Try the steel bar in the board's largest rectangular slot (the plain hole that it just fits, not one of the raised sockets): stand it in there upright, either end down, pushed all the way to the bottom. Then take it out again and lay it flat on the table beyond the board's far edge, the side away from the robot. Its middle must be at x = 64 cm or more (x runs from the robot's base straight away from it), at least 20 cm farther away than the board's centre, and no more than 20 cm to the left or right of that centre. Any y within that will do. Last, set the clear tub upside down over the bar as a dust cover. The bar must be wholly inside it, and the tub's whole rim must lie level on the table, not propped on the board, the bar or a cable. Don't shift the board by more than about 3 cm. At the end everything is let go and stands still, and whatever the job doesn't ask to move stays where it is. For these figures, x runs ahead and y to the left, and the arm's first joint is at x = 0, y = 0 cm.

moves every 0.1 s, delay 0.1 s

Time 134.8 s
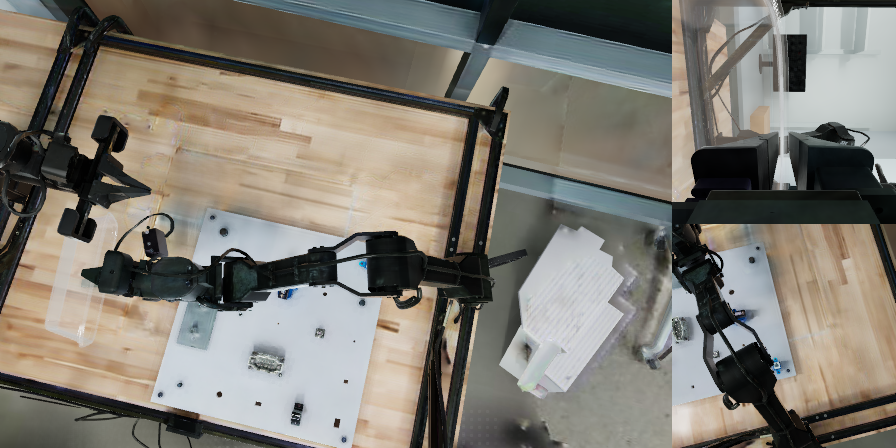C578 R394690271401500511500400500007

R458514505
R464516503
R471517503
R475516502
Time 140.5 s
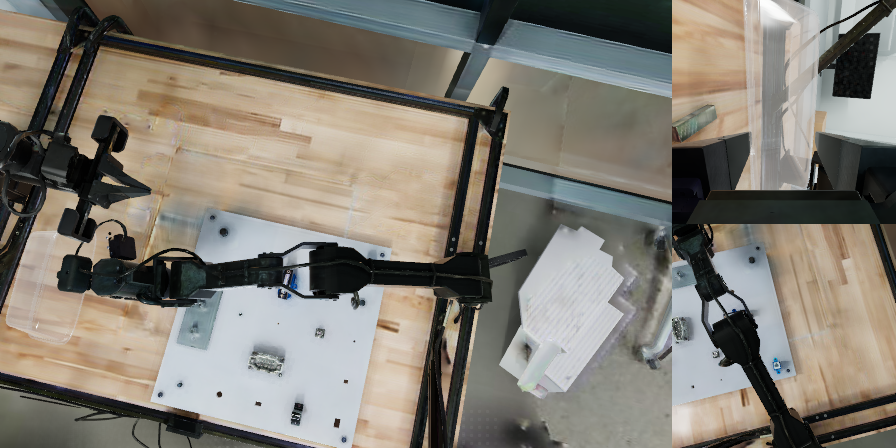C578 R375720273405530511470405503060

R500495500499500498512
R500495500499500498500
R500496500500500498500
R501499499500500497500
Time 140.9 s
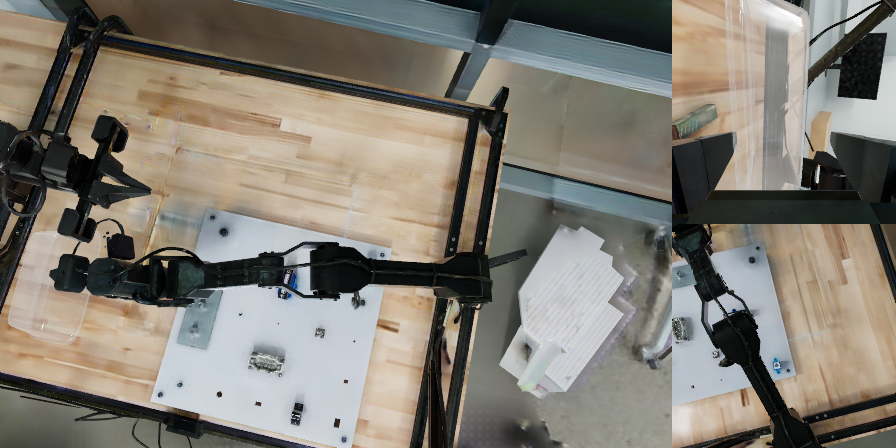C578 R375720273406533511467406503078

R501500500499500496500
R502510500499500492500
R503514500499500490500
R505515500499500491500
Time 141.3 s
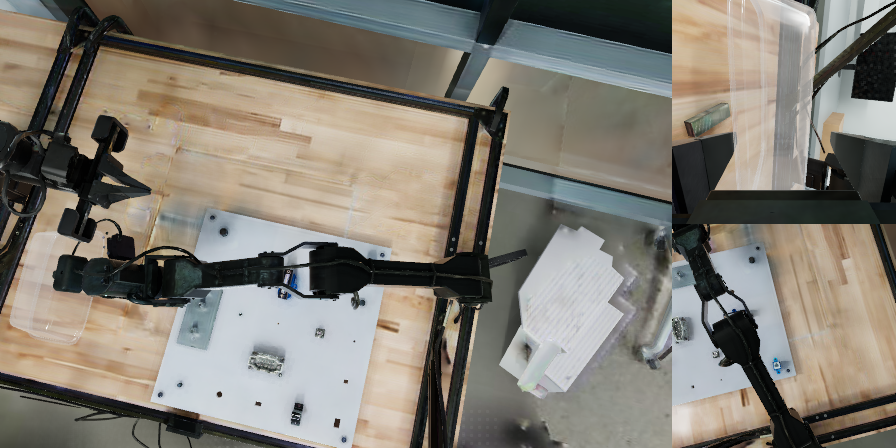C578 R376723273410542510458409503078

R506515498498500492500
R507513498498500494500
R508512498499500495500
R505507499
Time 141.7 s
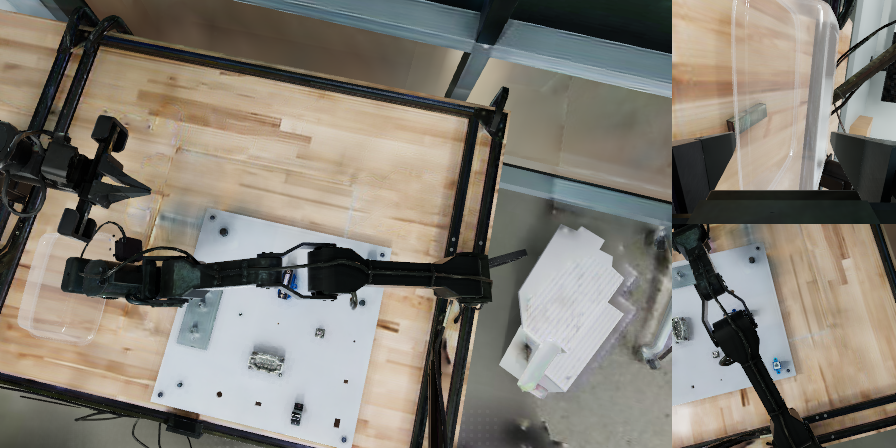C578 R379731272415552509448415505078

R502502500
R505497499
R509497499
R508497499
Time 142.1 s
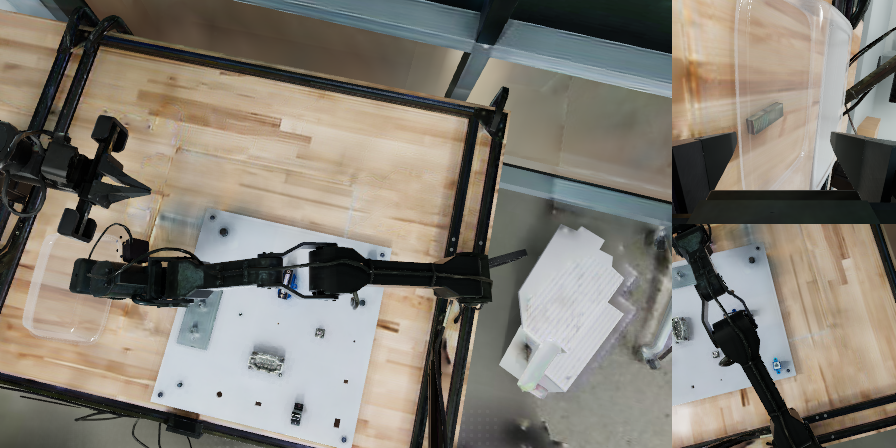C578 R382734272416554509446416505079

R506495499
R506496498
R505496500
R505496500
